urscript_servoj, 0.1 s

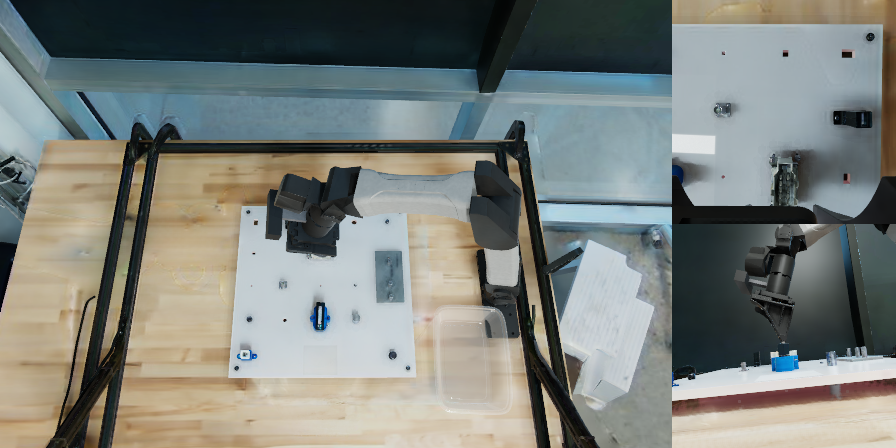R joints -13 109 89 -52 -4 -12, 381 -87 98, 31 0 -95, 0 -100 0, 52. Camera 367 293 1086, -1 -39 -92, -100 1 1
servoj([-0.2322, 1.9090, 1.5575, -0.9124, -0.0726, -0.2181])
rq_move(74)

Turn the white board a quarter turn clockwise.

servoj([-0.2290, 1.9737, 1.5525, -0.8945, -0.0604, -0.2183])
rq_move(78)
